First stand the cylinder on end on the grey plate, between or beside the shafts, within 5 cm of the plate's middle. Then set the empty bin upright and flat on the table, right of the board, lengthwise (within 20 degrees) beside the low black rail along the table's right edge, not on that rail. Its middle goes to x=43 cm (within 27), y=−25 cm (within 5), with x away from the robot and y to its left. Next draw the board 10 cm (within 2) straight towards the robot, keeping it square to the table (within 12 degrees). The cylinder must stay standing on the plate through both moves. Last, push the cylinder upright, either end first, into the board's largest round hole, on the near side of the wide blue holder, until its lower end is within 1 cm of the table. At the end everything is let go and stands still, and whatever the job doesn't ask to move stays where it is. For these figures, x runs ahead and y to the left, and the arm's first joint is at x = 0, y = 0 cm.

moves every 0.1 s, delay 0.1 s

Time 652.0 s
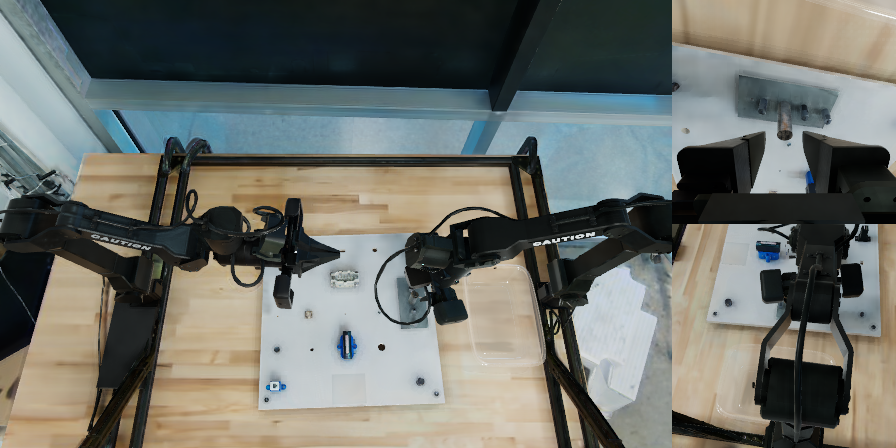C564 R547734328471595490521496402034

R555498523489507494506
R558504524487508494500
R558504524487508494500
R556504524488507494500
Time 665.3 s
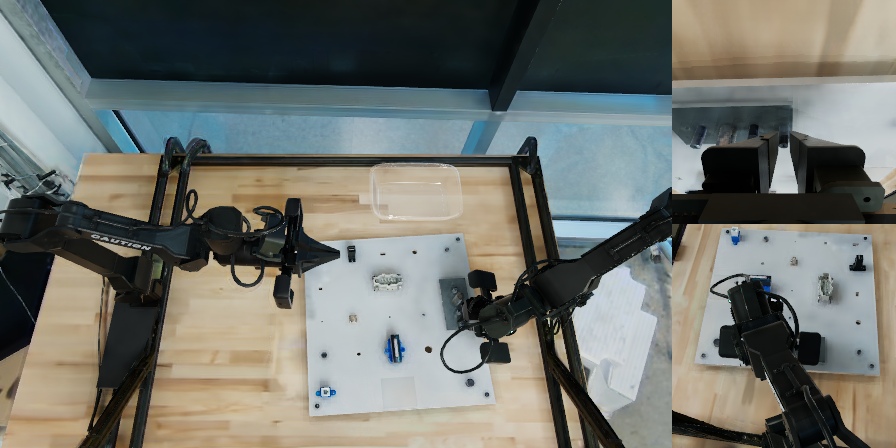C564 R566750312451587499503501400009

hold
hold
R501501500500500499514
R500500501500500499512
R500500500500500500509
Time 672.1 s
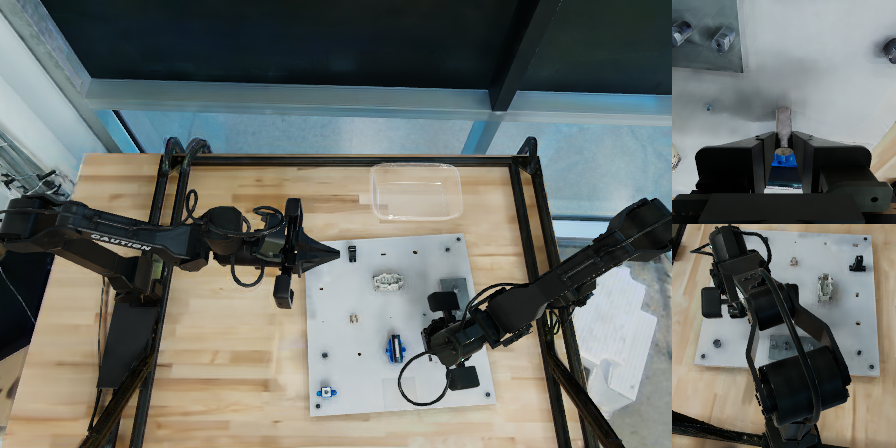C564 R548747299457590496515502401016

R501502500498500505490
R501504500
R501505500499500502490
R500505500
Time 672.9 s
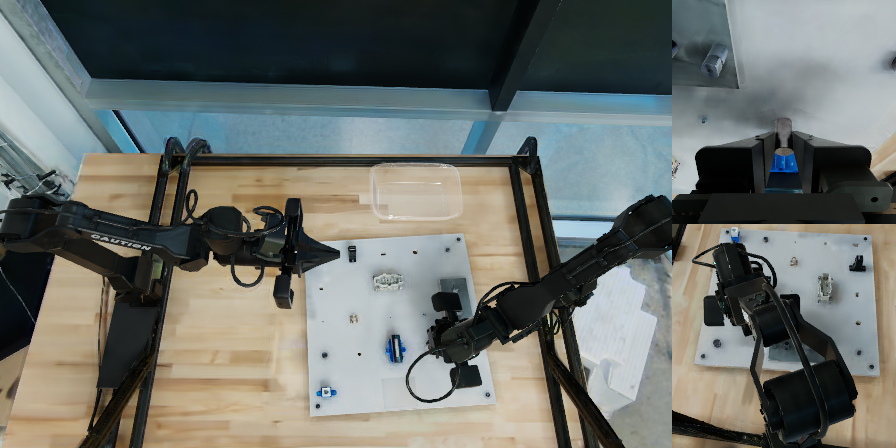C564 R548750299452587494514501401016

R500505500
R500506500
R500503499
hold
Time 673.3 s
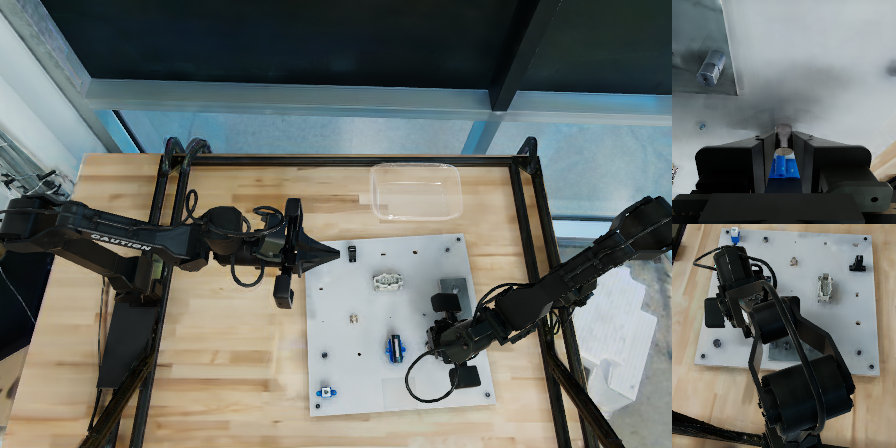C564 R548752299452587494514501401016

hold
hold
R500500500500500500514
R500500500500500500511
R500499500500500500508
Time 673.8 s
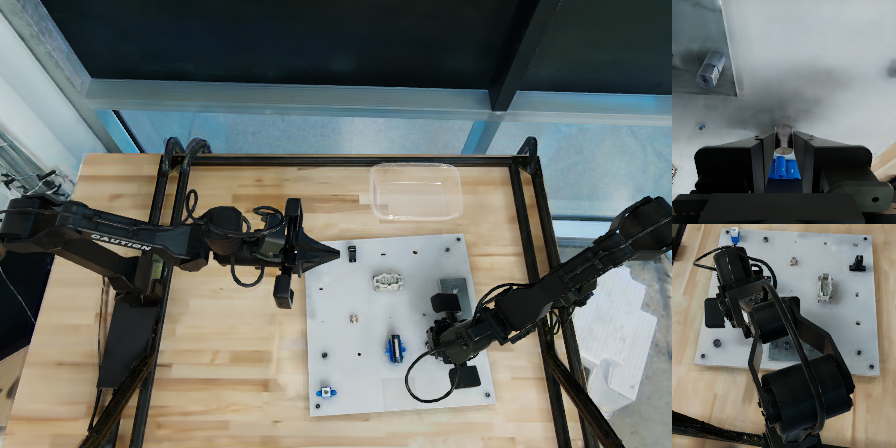C564 R548752299452587494514501401025

hold
hold
hold
hold
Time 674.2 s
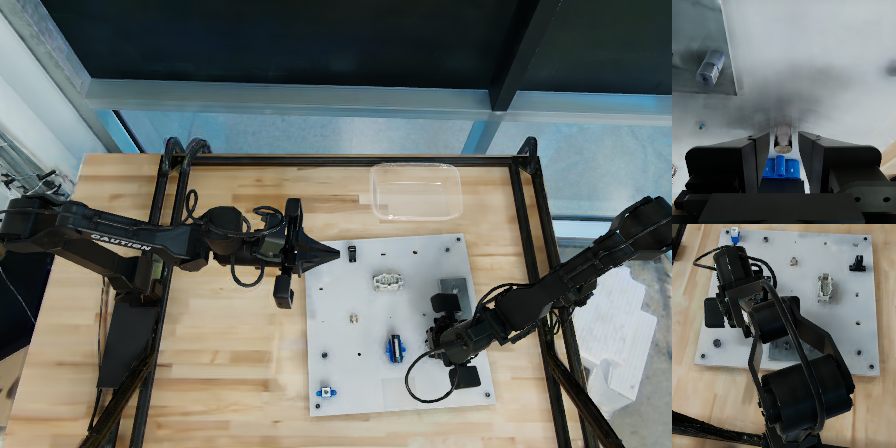C564 R548752299452587494514501401025

hold
R504492500500500500509
R507482501500500500509
R514470502500500500532
R519463503500500500527
R520464503500500500516
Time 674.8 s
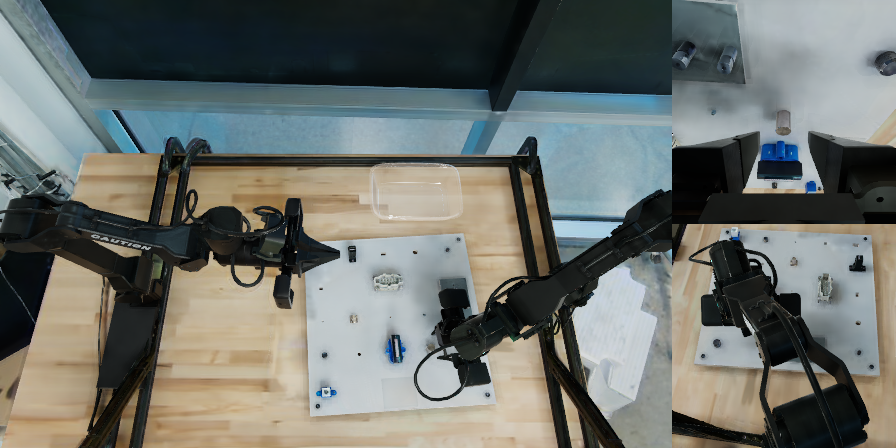C564 R553741300452587493514500401058

R518470503
R514479502
R510485502
R504492501
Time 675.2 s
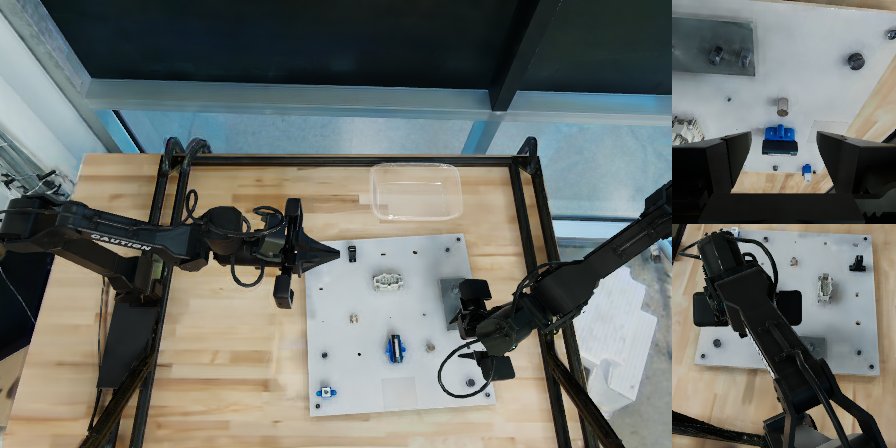C564 R559732301452587493514501401060

R501497500
hold
hold
hold
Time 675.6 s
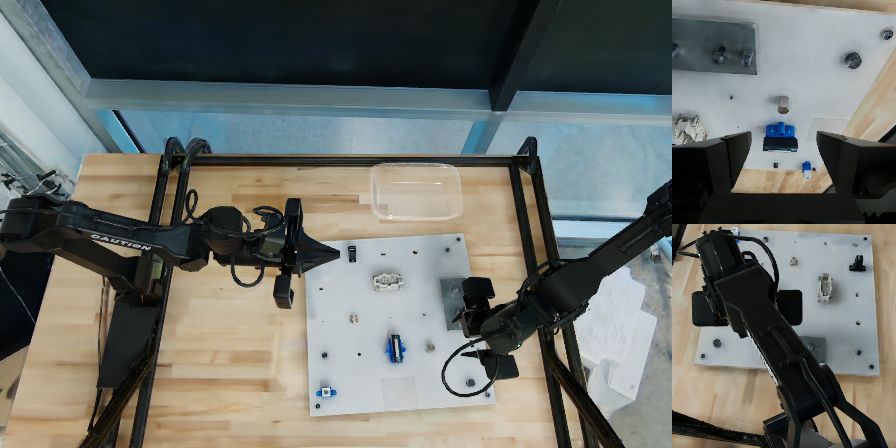C564 R559731301452587493514501401060

hold
hold
hold
hold
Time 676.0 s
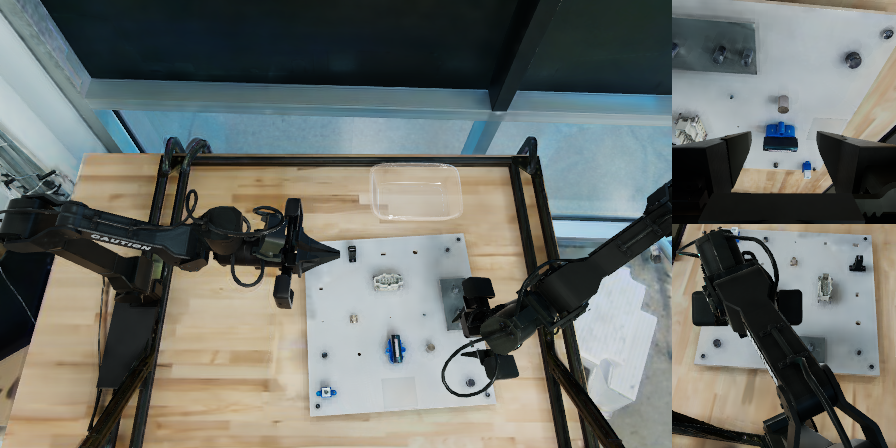C564 R559731301452587494514501401060

hold
hold
hold
hold
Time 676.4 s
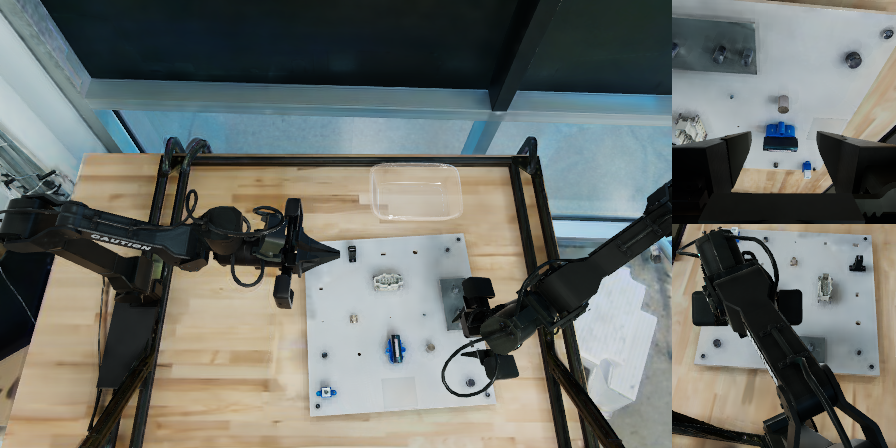C564 R559731301452587494514501401060

hold
hold
hold
hold
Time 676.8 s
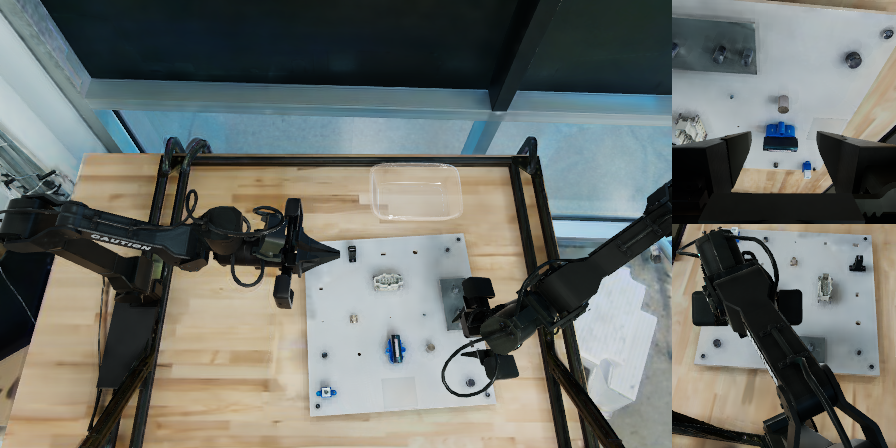C564 R559731301452587494514501401060

done
